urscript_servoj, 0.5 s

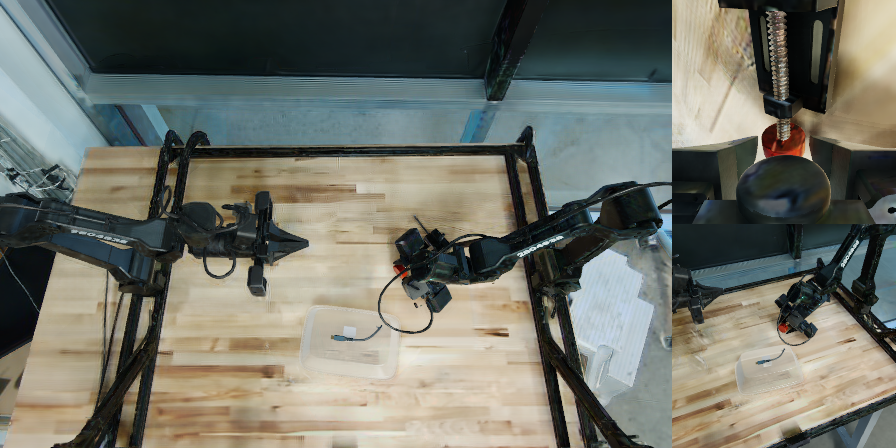R joints 5 88 32 1 19 -41, 329 -29 25, 56 -27 -79, -47 68 -57, 44. Camera 466 324 1030, 2 -43 -90, -100 0 -2
servoj([0.0852, 1.5409, 0.5538, 0.0101, 0.3292, -0.7165])
rq_move(115)

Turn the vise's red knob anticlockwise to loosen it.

servoj([-0.1413, 1.6533, 0.8594, -0.4349, -0.0888, -0.7541])
rq_move(184)
